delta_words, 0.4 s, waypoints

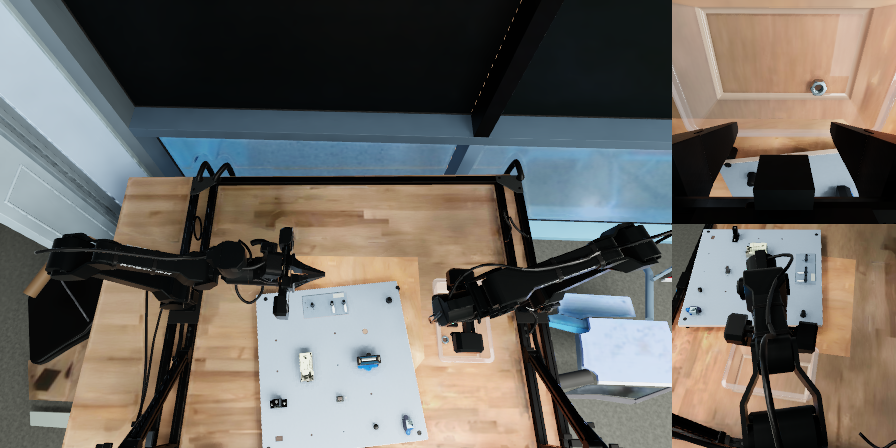R 270 993 198, -15 99 0, -1 0 -100, 80. Camera 1089, -1 91 41, 100 1 0

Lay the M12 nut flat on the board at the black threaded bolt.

R right 6 down 76 tipright 2
